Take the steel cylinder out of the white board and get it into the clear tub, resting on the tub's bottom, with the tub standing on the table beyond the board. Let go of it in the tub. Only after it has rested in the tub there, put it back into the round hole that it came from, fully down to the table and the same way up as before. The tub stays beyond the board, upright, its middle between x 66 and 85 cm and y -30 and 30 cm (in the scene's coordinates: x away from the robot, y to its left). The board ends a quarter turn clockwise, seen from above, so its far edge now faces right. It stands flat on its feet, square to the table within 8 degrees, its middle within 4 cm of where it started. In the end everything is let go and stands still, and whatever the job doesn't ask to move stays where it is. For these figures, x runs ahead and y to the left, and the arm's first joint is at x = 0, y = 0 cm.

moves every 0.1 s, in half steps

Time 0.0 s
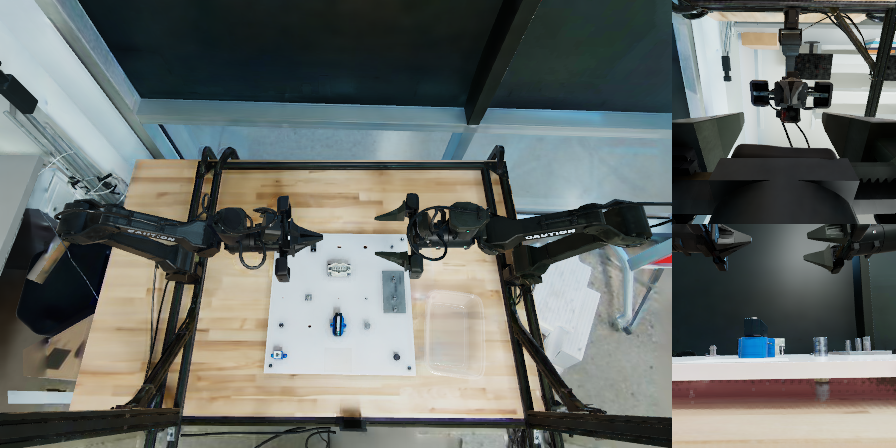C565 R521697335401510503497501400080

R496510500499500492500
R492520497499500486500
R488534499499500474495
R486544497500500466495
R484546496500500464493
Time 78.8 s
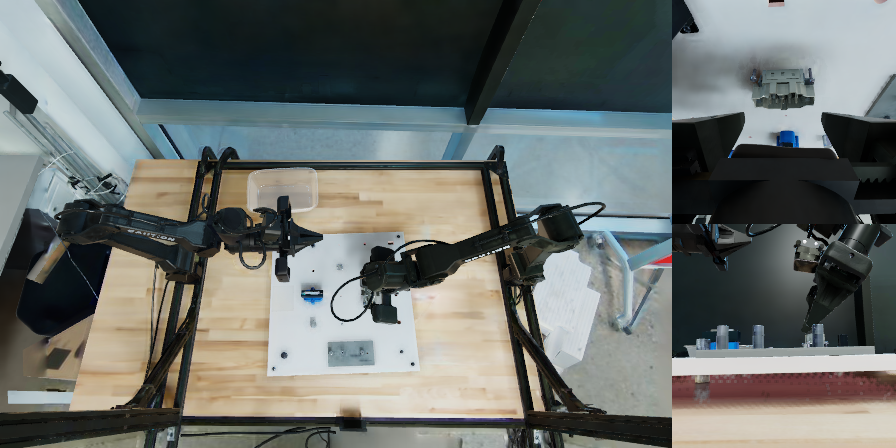C565 R518742315449586502498501400079

R530424499
R544428499
R554430500
R556430500
R534458500
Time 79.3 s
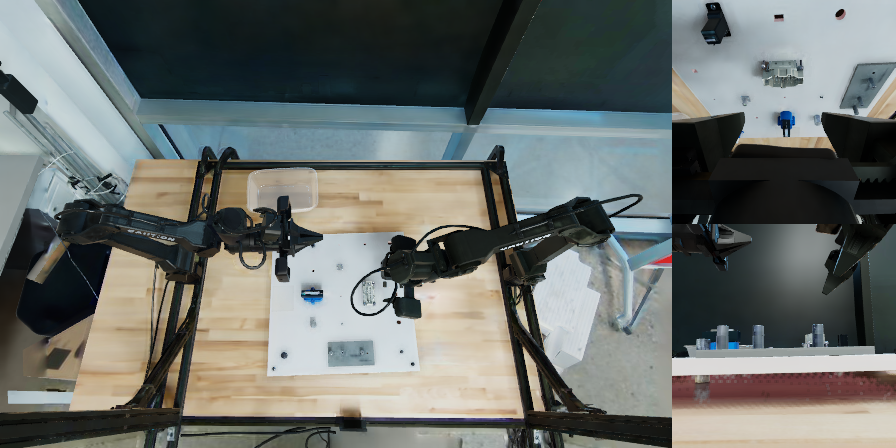C565 R529725315449586501498500400079

R512486501
hold
hold
hold
hold
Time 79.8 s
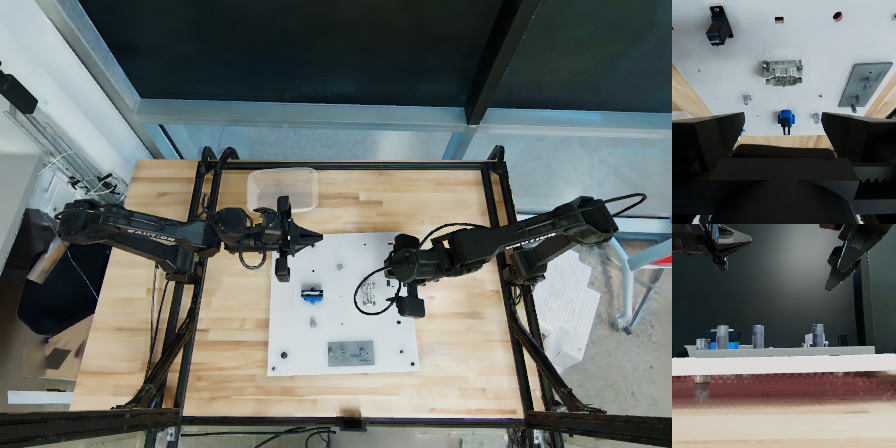C565 R530724315449586501498500400079

hold
hold
hold
hold
hold
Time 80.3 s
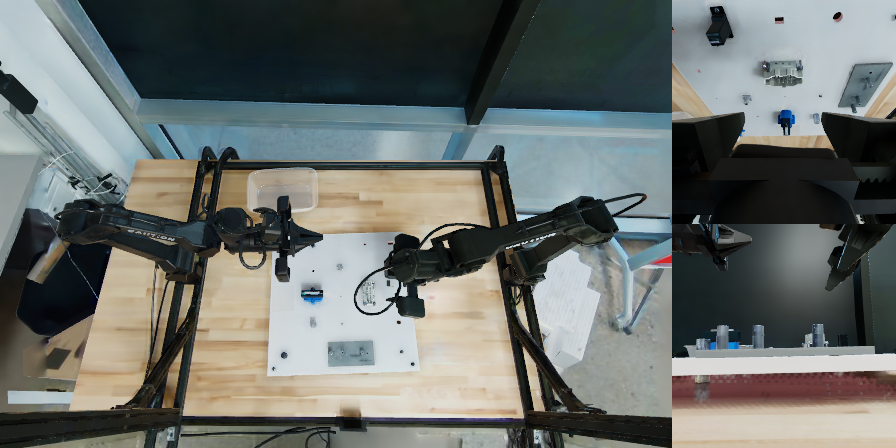C565 R530724315449586501498500400079

hold
hold
hold
hold
hold
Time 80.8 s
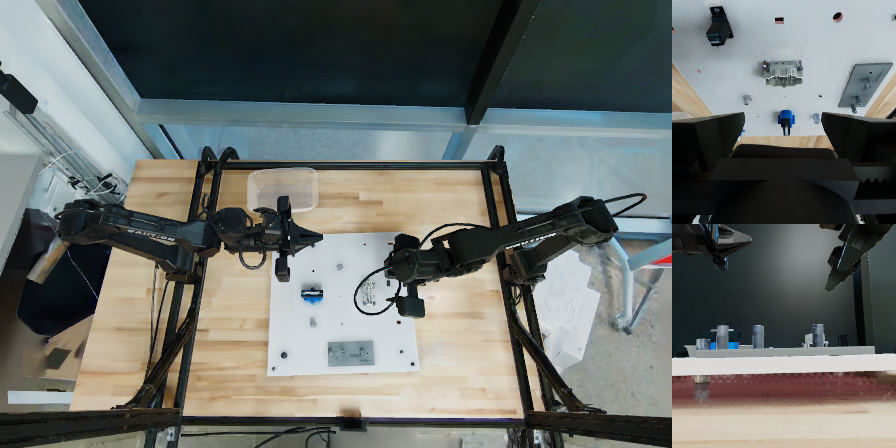C565 R530724315449586501498500400079

done
